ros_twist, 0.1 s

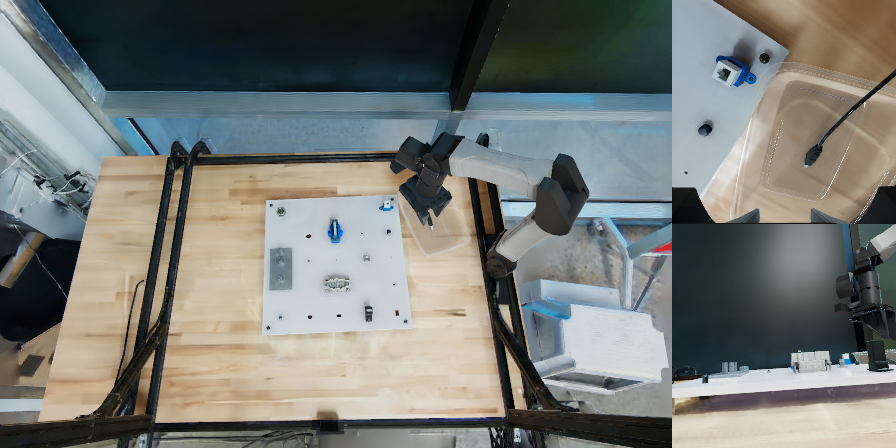R 187 -114 99, 4 5 -100, -84 -55 -6, 44. Camera 432 317 1076, 0 -40 -92, -100 2 -1

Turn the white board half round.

twist: {linear: {x: 0.061, y: 0.046, z: -0.002}, angular: {x: -0.01, y: -0.18, z: 0.67}}
gripper: {position: 0.047}
